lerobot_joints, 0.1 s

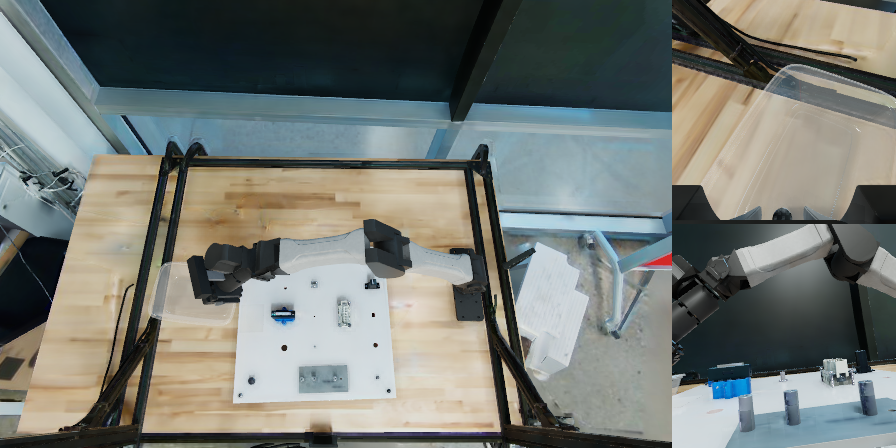R joints 1 148 130 -23 -14 -12, 648 47 49, 72 26 -64, 34 -94 -1, 36. Camera 378 291 1063, -3 -40 -91, -100 0 3
{"j1.pos": 1.2, "j2.pos": 148.3, "j3.pos": 130.2, "j4.pos": -23.3, "j5.pos": -14.3, "j6.pos": -11.9, "grip.pos": 49}

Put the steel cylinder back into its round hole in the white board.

{"j1.pos": 1.0, "j2.pos": 145.2, "j3.pos": 133.5, "j4.pos": -29.4, "j5.pos": -14.5, "j6.pos": -12.0, "grip.pos": 48}
